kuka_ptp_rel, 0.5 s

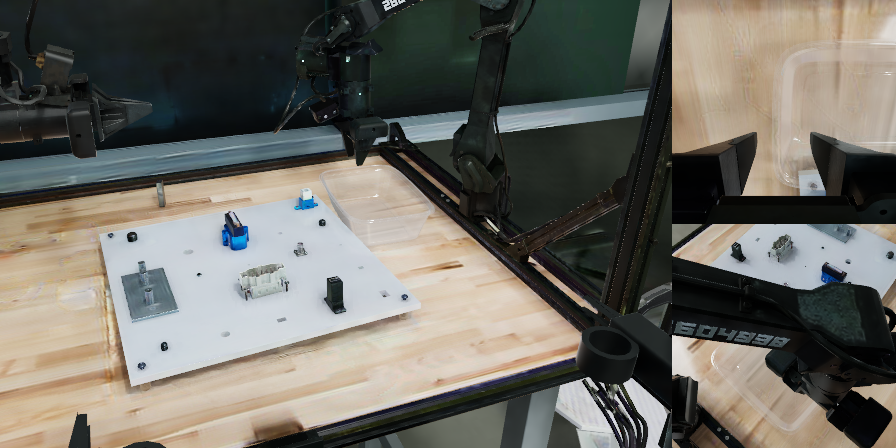R joints -45 86 59 -64 0 -44, 169 -173 89, -1 1 -100, 3 100 1, 45. Camera 577 846 522, -30 -83 -47, -94 34 0

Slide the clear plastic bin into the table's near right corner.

PTP_REL {A1 -0.07, A2 2.68, A3 -6.09, A4 8.67, A5 0.00, A6 -0.01}
GRIP(46.3)
